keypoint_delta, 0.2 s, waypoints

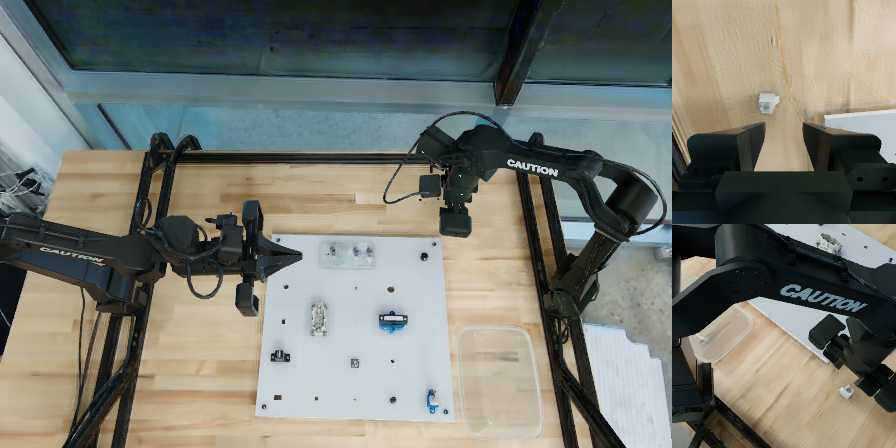R 250 950 490, -1 100 -1, -12 -1 -99, 37. Camera 1021, 0 90 43, 100 0 0

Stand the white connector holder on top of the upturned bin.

R498502506499499497500500506
